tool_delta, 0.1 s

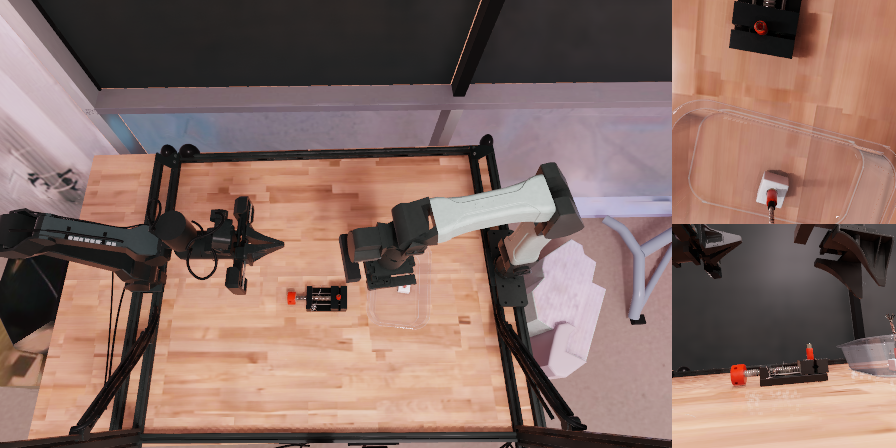R 142 904 283, -12 99 0, -16 -2 99, 63. Camera 1065, 0 92 39, 100 0 0

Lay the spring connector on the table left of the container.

R481495509501484496499
